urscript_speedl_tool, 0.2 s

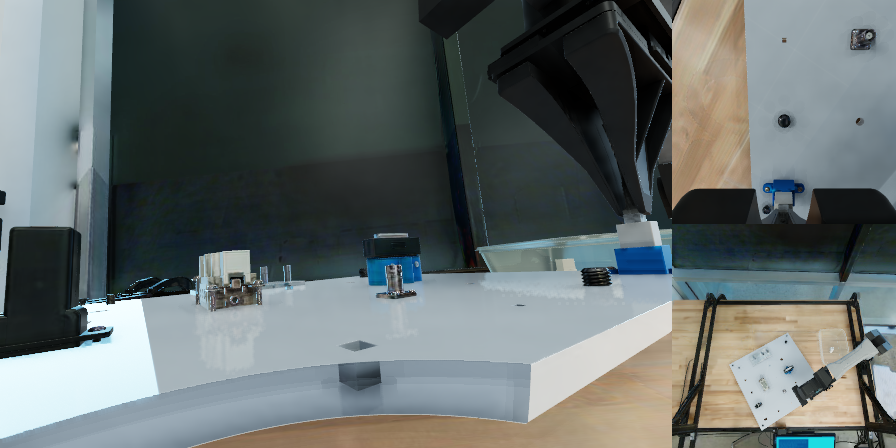R 194 -30 195, -10 99 -8, -52 1 85, 7. Camera 50, 1 -13 99, 100 7 0

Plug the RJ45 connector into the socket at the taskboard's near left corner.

speedl(in_tool([0.002, -0.003, -0.001, 0.08, 0.04, 0.01]), a=5)
rq_move(158)
